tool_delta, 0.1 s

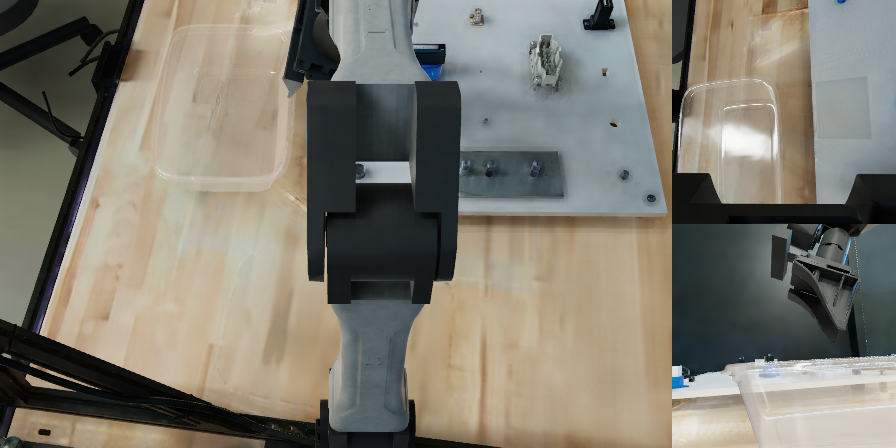R -30 739 570, -29 86 43, 94 34 -4, 35. Camera 843, 0 87 48, 100 0 0

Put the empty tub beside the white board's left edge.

R499500500500498499499
